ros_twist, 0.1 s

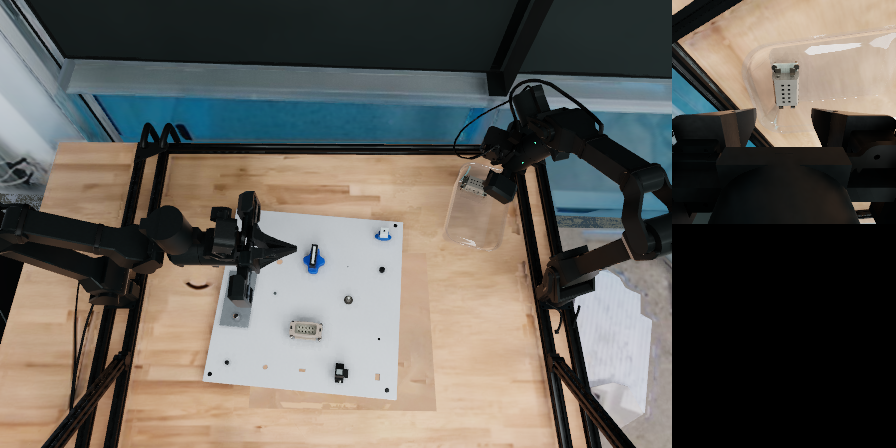R 123 -256 94, 30 -16 -94, 42 91 -2, 55. Camera 465 308 1028, 0 -42 -91, -100 -1 0

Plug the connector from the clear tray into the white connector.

twist: {linear: {x: 0.001, y: -0.004, z: -0.024}, angular: {x: 0.07, y: 0.08, z: -0.08}}
gripper: {position: 0.054}
